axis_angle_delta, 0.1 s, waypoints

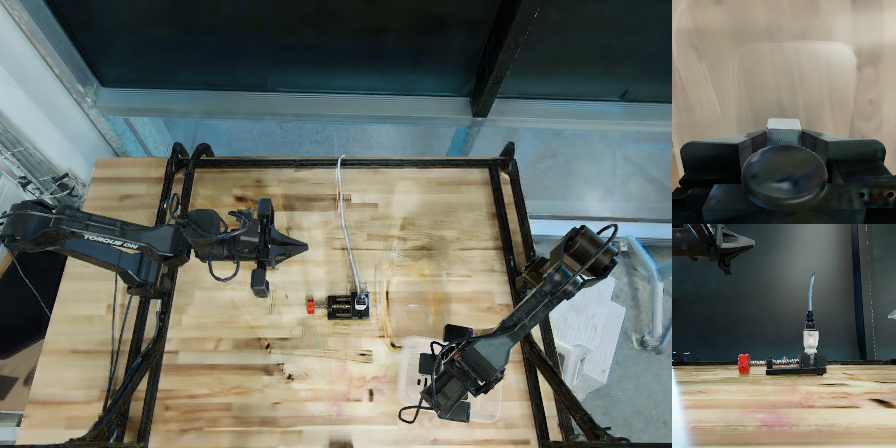R 229 213 46, 0 0 -100, 17 98 0, 28. Camera 484 327 1049, -1 -44 -90, -100 0 1

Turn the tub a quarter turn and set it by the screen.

position: 0.2 1.8 -0.8; rotation: -0.01 0.01 1.00 7.5; gripper: 0.0
